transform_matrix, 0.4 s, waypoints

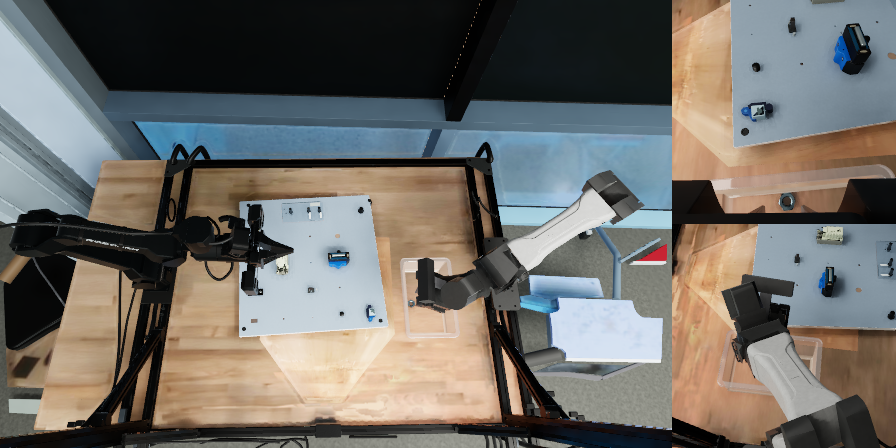R 235 82 87, 68 -4 -74, -6 -100 0, 31. Camera 458 304 1078, -1 -39 -92, -100 0 1
matrix: 0.734 -0.064 0.676 0.235 -0.047 -0.998 -0.044 0.082 0.677 0.000 -0.736 0.087; gripper: 0.031

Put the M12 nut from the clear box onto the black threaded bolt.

matrix: 0.667 -0.312 0.676 0.233 -0.211 -0.950 -0.231 0.080 0.714 0.012 -0.700 0.036
